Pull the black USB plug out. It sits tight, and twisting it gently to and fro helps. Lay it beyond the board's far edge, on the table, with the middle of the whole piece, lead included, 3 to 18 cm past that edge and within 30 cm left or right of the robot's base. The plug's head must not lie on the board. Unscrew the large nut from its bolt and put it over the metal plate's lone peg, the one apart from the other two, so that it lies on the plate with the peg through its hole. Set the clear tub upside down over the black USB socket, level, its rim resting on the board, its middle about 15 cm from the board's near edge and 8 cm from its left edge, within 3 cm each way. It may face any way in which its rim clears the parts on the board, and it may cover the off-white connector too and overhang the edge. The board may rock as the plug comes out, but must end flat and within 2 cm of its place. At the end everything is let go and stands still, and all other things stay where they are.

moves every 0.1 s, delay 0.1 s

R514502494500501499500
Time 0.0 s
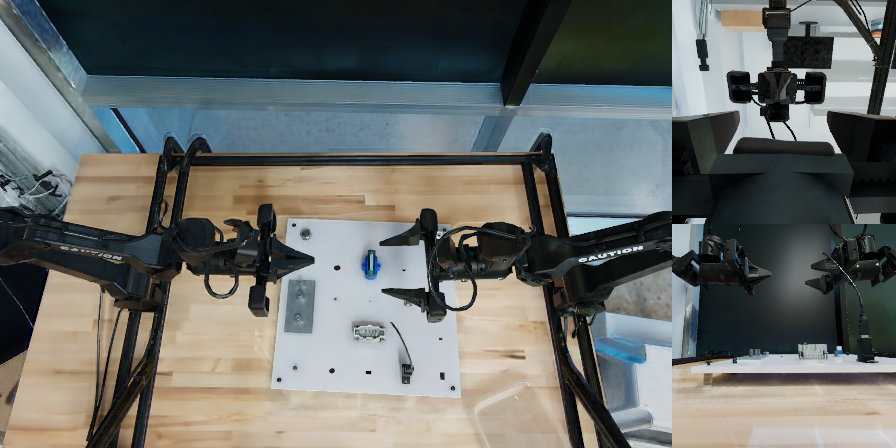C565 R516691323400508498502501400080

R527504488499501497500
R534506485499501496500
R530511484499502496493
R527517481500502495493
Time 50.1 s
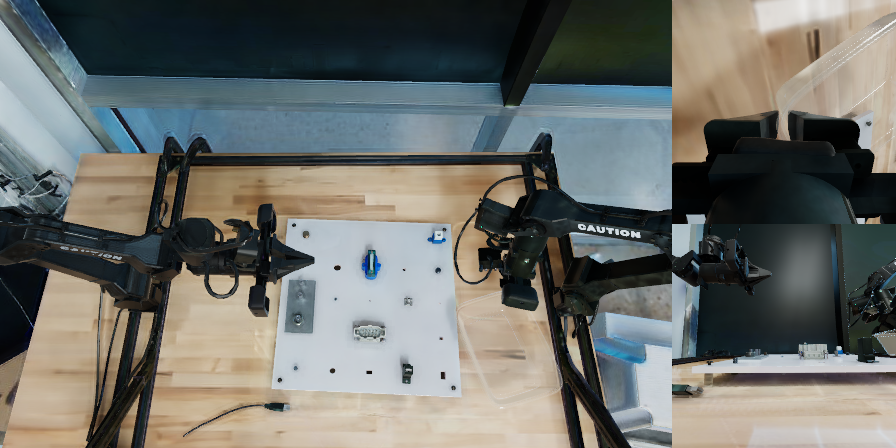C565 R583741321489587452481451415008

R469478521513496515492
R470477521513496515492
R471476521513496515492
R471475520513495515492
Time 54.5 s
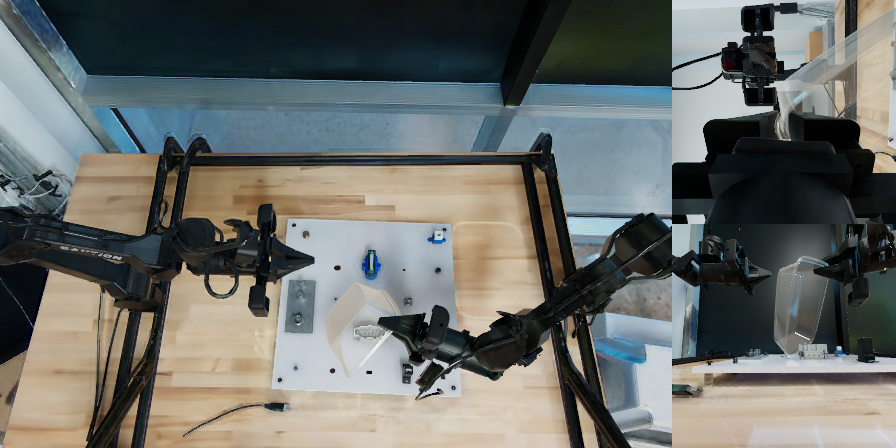C565 R515700301406499533498600497008

R500503494502500499492
R499504494503500498492
R499503495
R500502497
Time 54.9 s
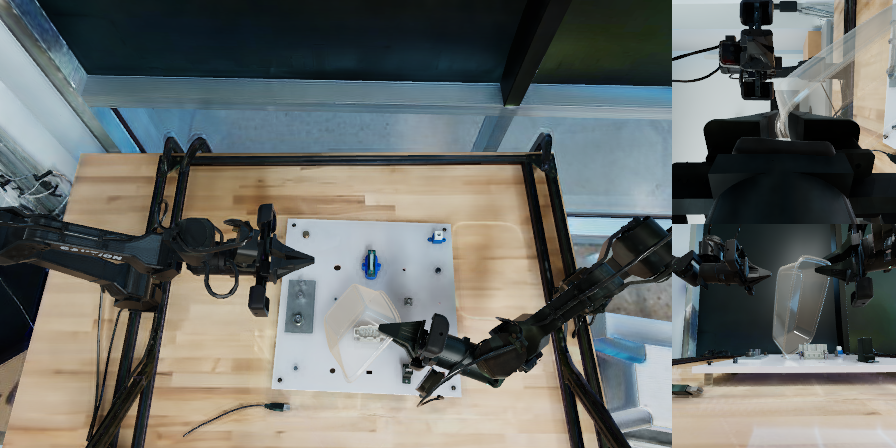C565 R515701299406499533499600500008

hold
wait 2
R500495501499499500492
R501489503498498501492
R502488505494493503492
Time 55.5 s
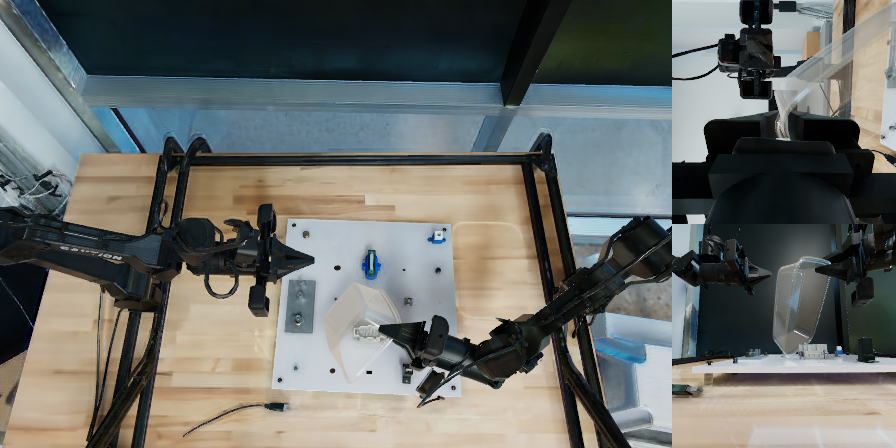C565 R515701299406500533500600500008

R502491508491488505492
R501497512489486505492
R500502513488485505492
R498506514488485506492
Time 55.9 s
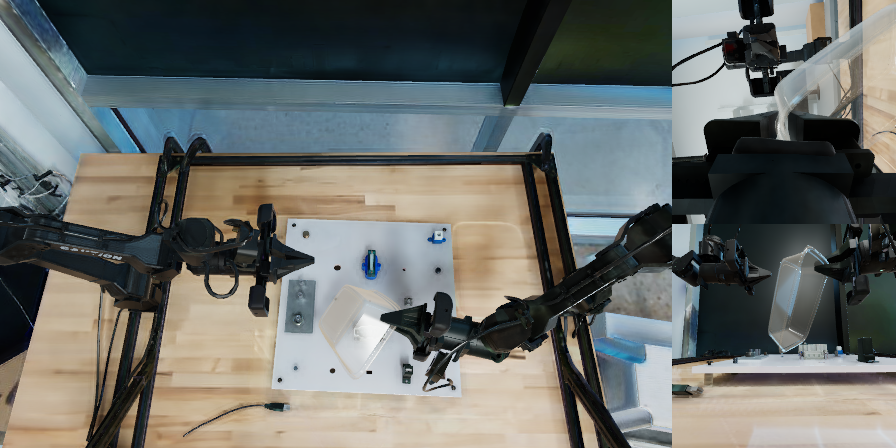C565 R516698303402498519495599487008

R497506512489486506492
R498505508493490504492
R498504506494492503492
R498505505495494502492
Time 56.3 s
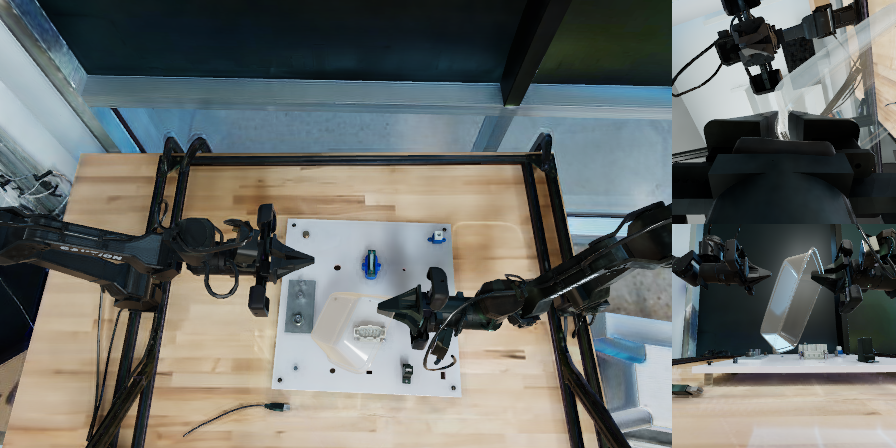C565 R515701308400493503492596473008

R498504505496495502492
R498503503497496502492
R498503503497496502492
R499503503497496502492
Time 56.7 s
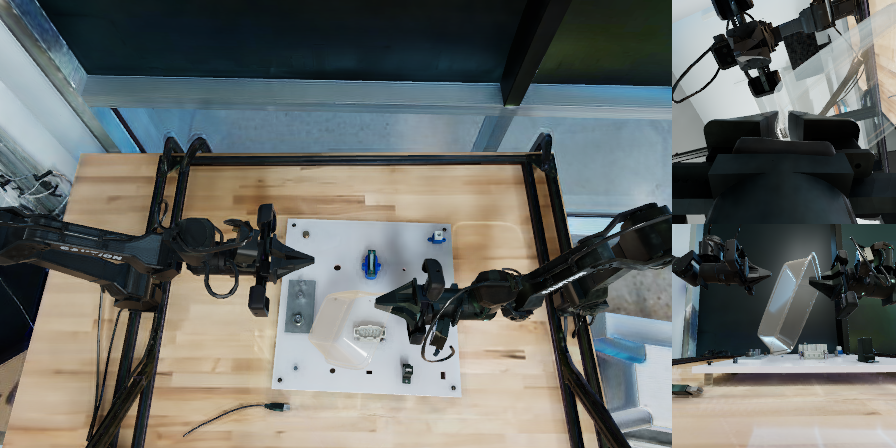C565 R514702310400491498492594467008

R499503503497495502492
R499502503498497501492
hold
hold
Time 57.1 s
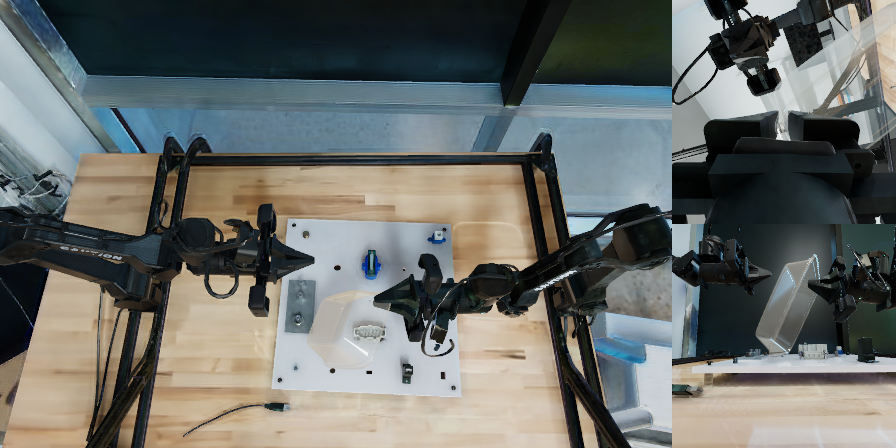C565 R514704311401489493492593463008

hold
hold
R500502499
R500505500
R500505500
